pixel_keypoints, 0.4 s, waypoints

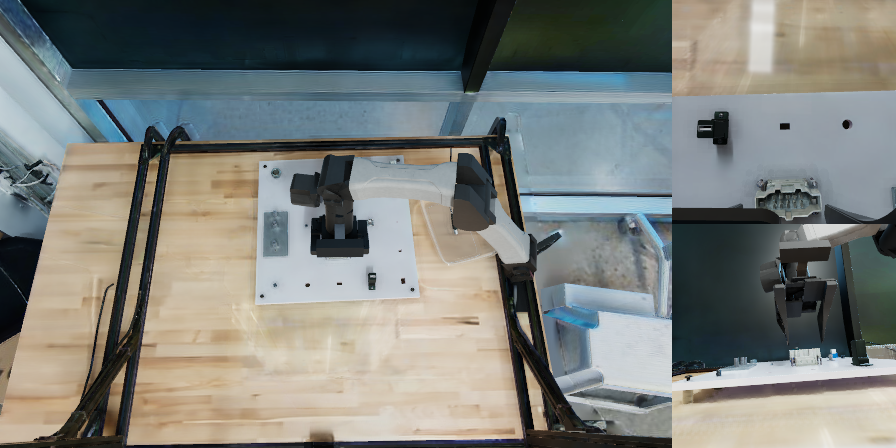R 8 45 1048, 1 76 65, -100 1 0, 71. Camera 1069, -1 -39 -92

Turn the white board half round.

R501477521523536520482538519
